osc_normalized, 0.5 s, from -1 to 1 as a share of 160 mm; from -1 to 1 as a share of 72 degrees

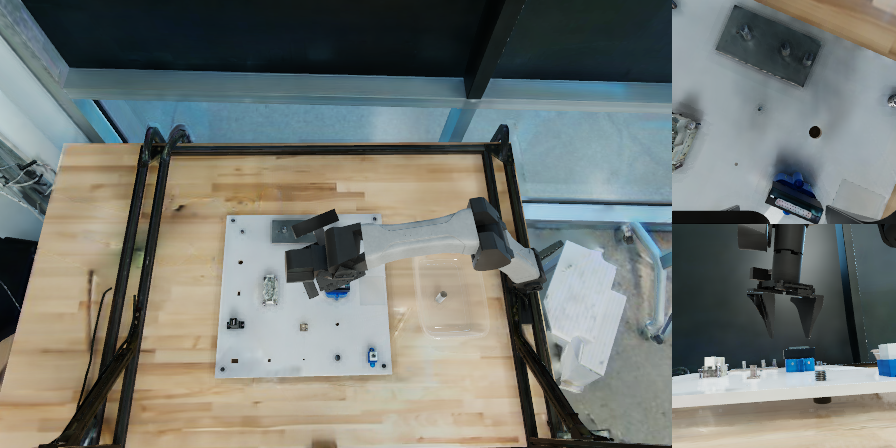R 447 28 102, 15 -32 -94, -91 -41 0, 74. Camera 454 310 1070, -2 -40 -92, -100 0 2

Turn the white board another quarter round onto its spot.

[0.006, 0.010, -0.005, -0.001, 0.006, -0.165, -1.00]
